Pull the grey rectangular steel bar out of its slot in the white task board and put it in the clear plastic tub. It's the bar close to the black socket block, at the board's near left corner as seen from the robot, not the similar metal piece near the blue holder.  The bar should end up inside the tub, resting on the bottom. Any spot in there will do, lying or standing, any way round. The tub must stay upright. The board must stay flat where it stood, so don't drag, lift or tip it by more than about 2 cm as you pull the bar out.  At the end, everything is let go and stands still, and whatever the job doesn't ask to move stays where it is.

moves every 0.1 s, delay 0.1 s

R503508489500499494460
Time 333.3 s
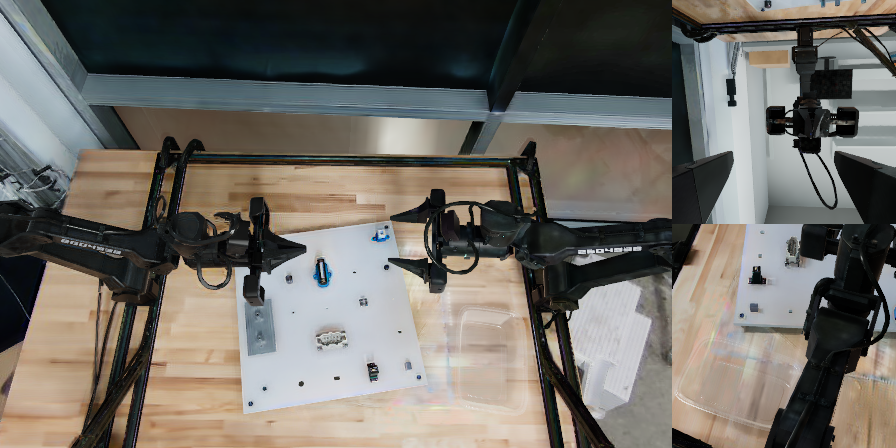C565 R526694335401513509490498400080

R507516479501498488460
R509521473501497485472
R510523472501496484491
R507518480501497488500
R507518480501498488500
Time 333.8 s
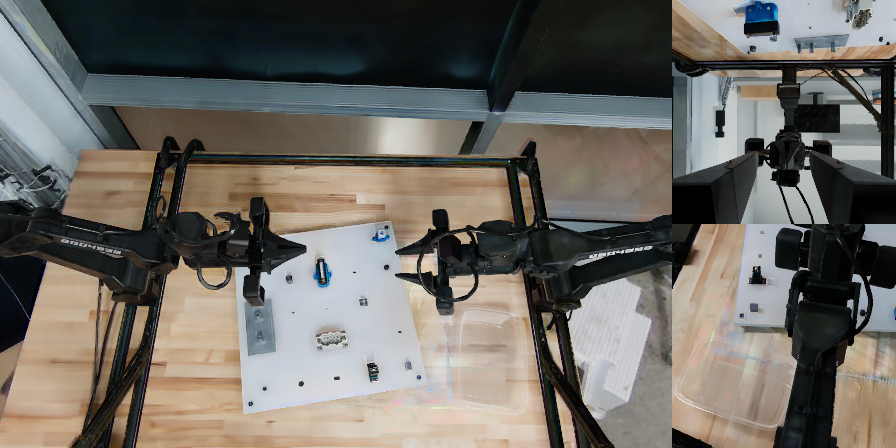C565 R530702324406533505495501400040

R508522477501497485500
R507519480500498487500
R507520481500498488500
R508524477501497486500
R507521480501497487500
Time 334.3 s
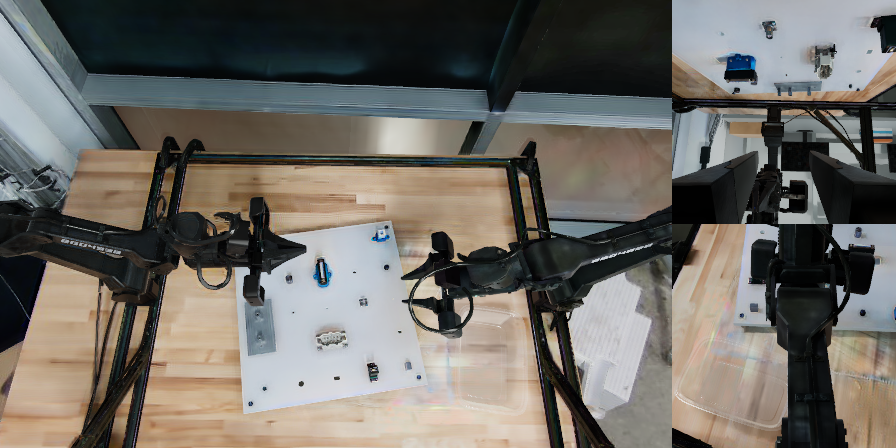C565 R533711314415552501500502400040

R507521481501497487500
R508523479501497486500
R507521482501497488500
R506521482500498488500
R507525479501497485500
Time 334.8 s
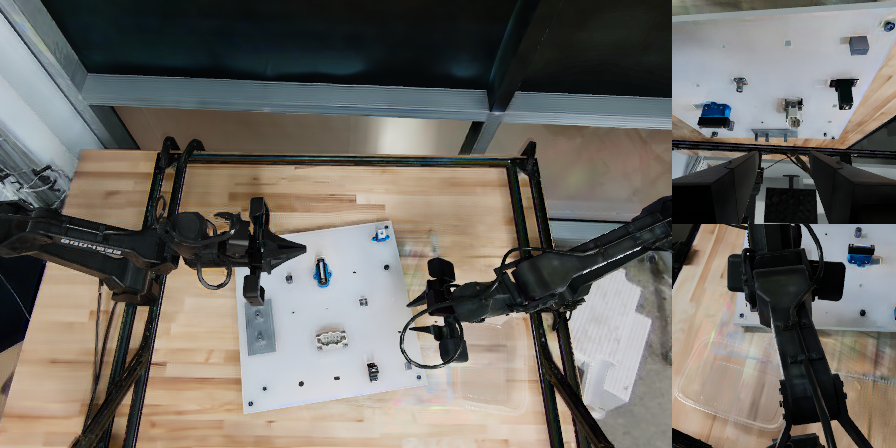C565 R537721304428570499506504400040

R507521482501497488500
R507520483501498488500
R506522482500498488500
R507521482500497488500
R504513490500498493500
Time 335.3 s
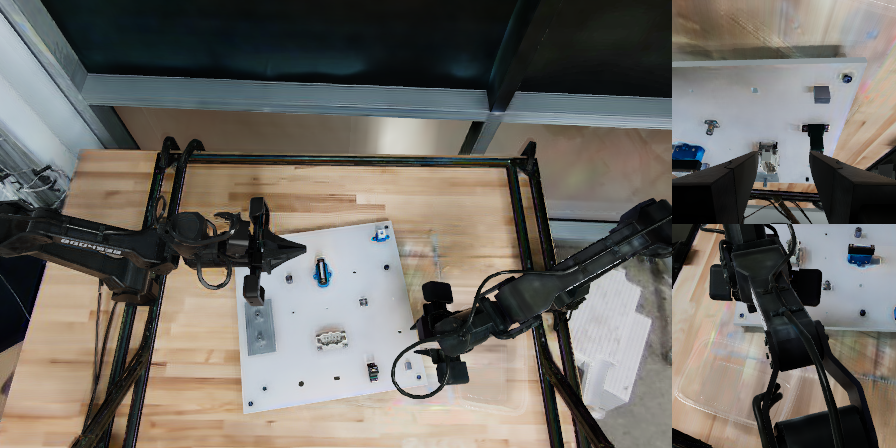C565 R541732295445584497510503401040

R503509492500499494500
R503511493501499494500
R503511492500499494500
R503509493500499495500
R502507494500499496500
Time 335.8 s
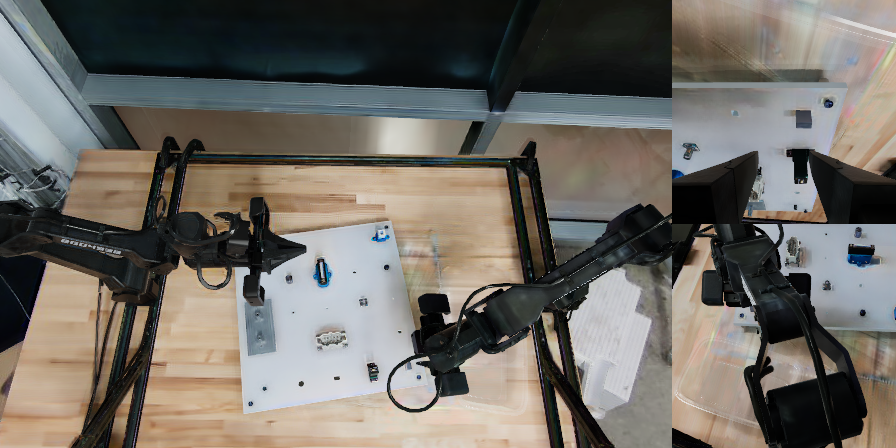C565 R542737291455589496513502401040

R502506495500499497500
R502506497500499497500
R501505497500500497500
R501505496500500497500
R501504496500499497500
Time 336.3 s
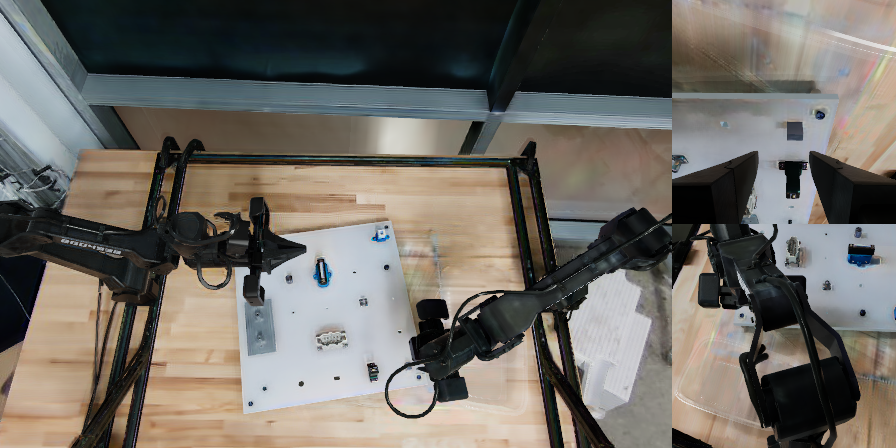C565 R543740289459591496514502401040

R502503498
hold
hold
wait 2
R494511498
R489523496
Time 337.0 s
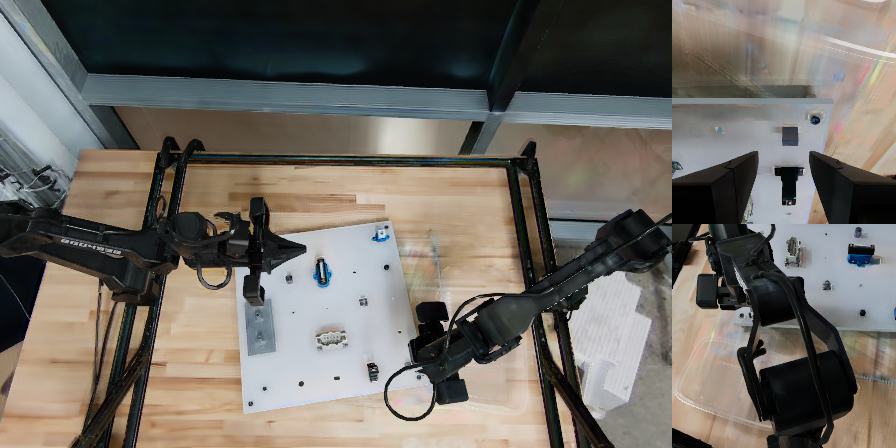C565 R543741288462592496514501401040

R489525495
R493520496
R497513498
R499508499
R500503500501500500460
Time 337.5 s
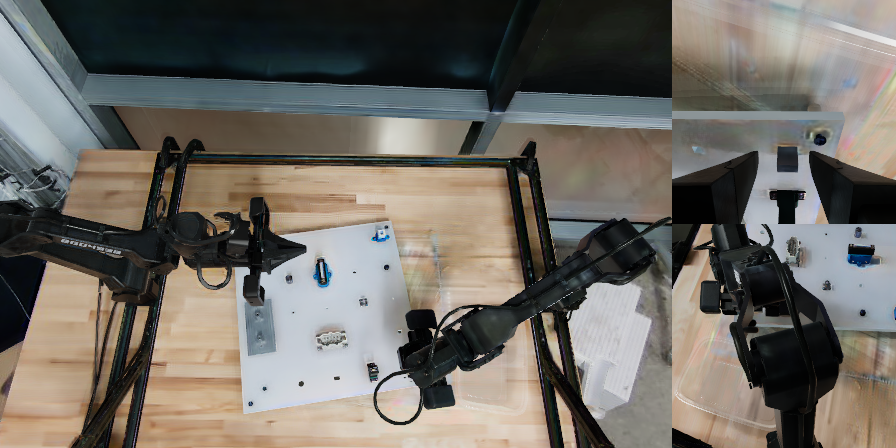C565 R540751287462592496514501401040

R500501500501500500460
R500500500500500500473
R500500501500500500485
R500501500500500500485
R500500500501500500485
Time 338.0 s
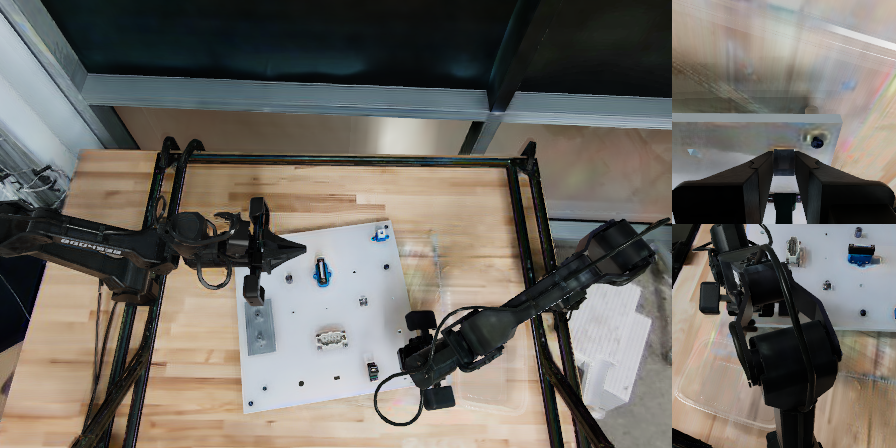C565 R540751287462592496514501401016

R500493500
R500487500
R500476500
R500469500
R503462500
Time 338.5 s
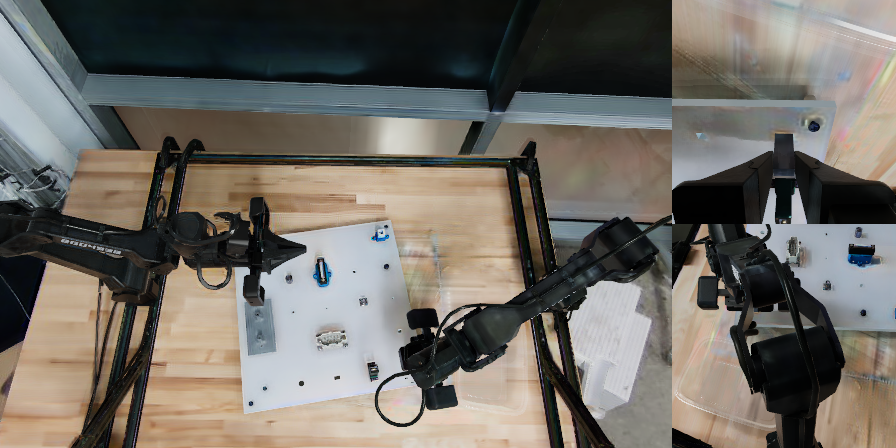C565 R540745287462592497514502401016

R507460499
R506475500
R502492499
hold
hold
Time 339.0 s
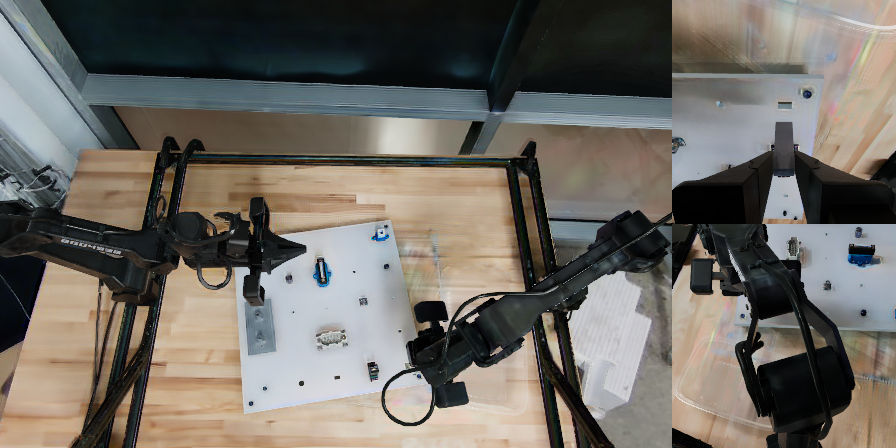C565 R541733287462592497514503401016

hold
R515497499
R530495499
R525495498
R525496499
R531497499
R538496498
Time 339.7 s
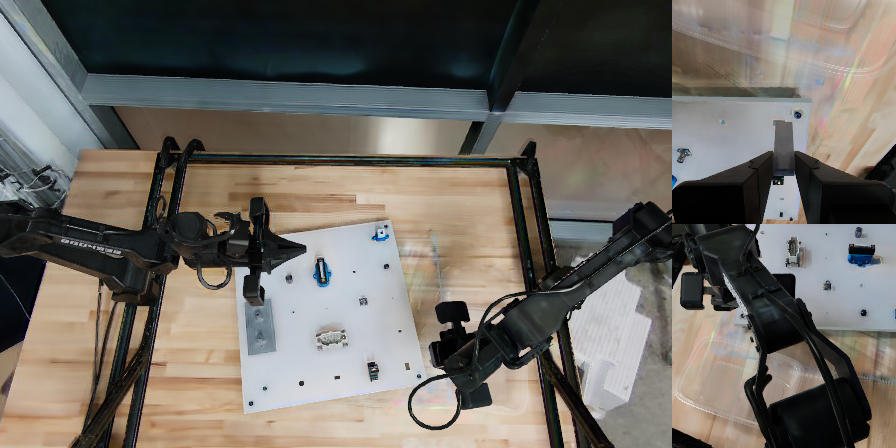C565 R553731286461592497515503401016

R524497499
R524501499499500500490
R530505499
R537508498
R524504499
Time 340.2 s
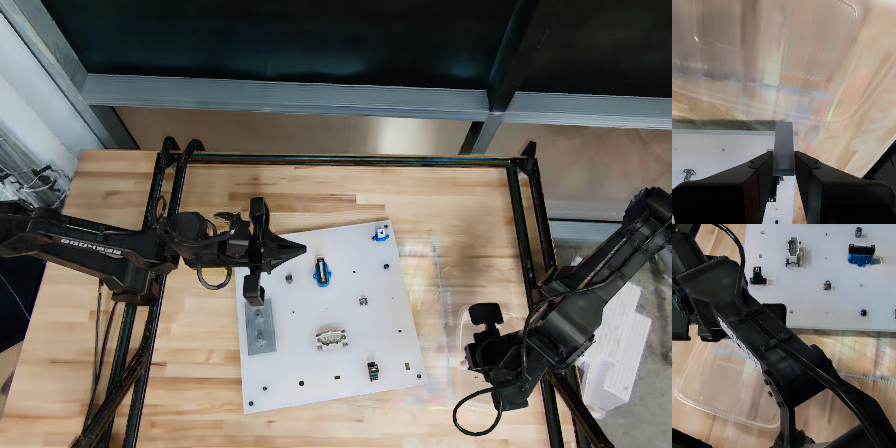C565 R568731285461592497515503401016

R517514499
R515523499
R517526499
R513519499
R507516499
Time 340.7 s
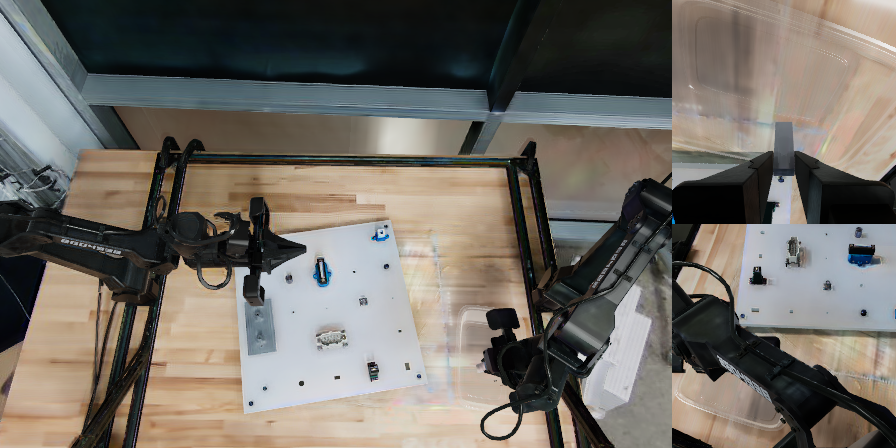C565 R577740285460592497515503401016

R503515500
R501513500
R501511500
R501509500
R501508500499500500490
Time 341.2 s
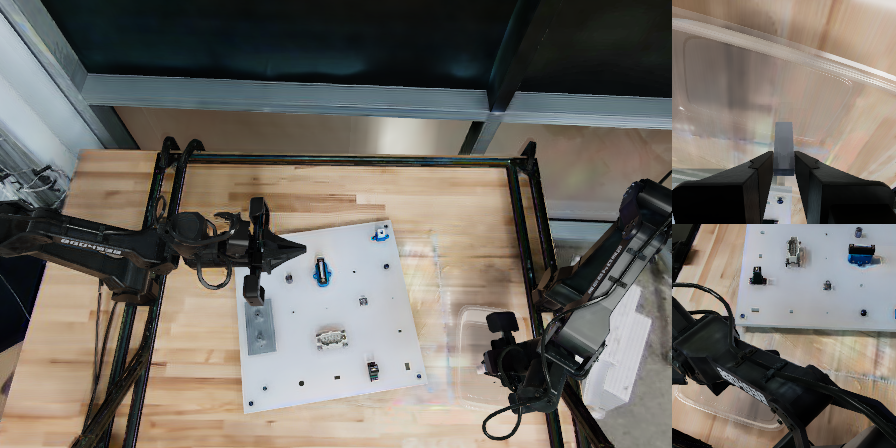C565 R579746285460592497514503401016

R501506499
R500506501
R500505500
R500506500
R500503499
